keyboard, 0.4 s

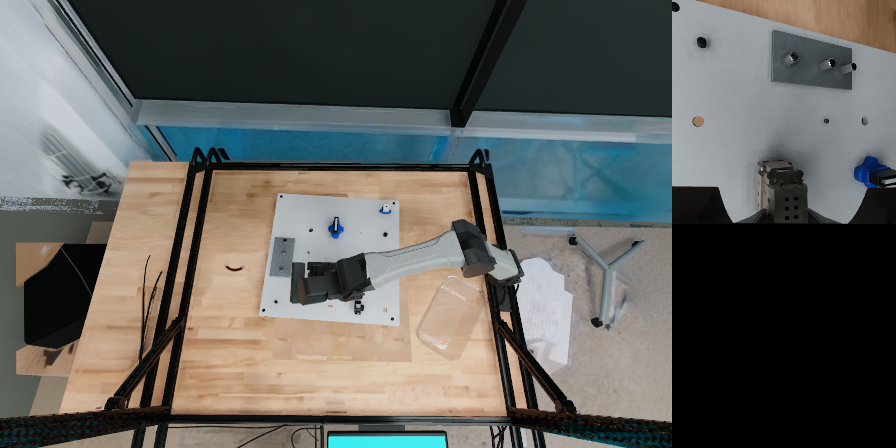R -1 943 279, -34 85 39, 5 -40 92, 31. Camera 1032, 0 91 42, 100 0 0

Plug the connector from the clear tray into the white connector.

> a1 f7 w4 k4 j4 x31
